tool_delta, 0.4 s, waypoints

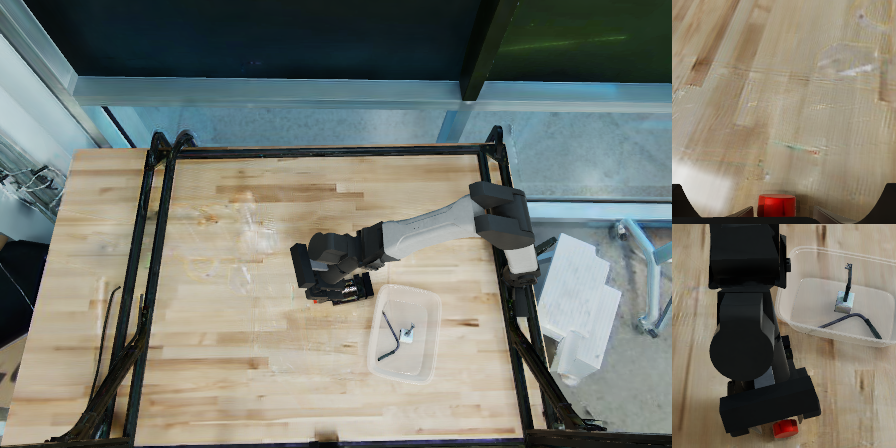R -36 1038 283, -62 76 -22, -25 8 97, 52. Camera 1074, 0 92 40, 100 0 0

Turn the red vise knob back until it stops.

R509496496538501529501
